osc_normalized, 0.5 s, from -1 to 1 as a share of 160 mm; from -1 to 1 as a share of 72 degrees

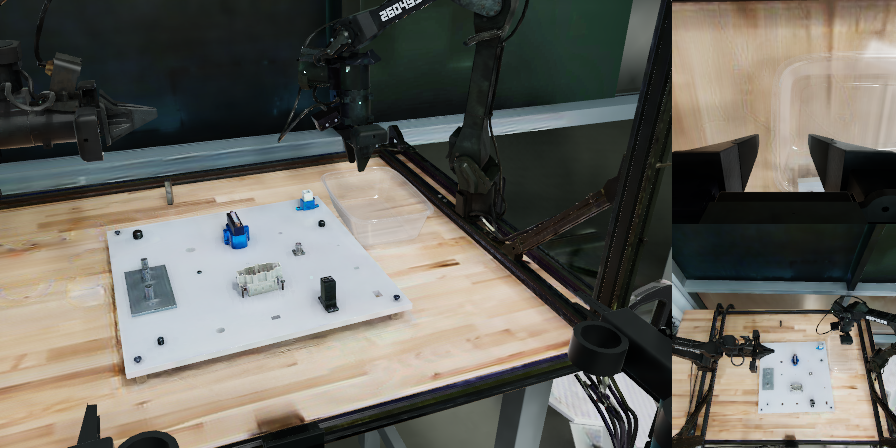R 167 -168 80, -3 3 -100, 3 100 3, 45. Camera 573 850 522, -30 -83 -47, -94 34 0

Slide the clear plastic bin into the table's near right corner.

[-0.007, 0.005, -0.212, -0.006, 0.005, -0.010, -0.14]
